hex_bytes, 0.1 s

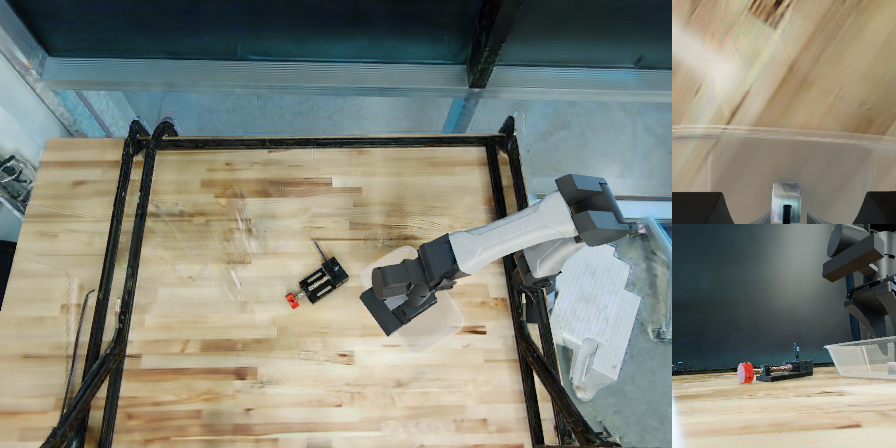R 176 1032 267, -17 98 -13, -57 1 82, 30. Camera 1080, 1 92 39, 100 -1 0

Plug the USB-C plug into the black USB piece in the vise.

7FE7FF8057EC8007FF99F
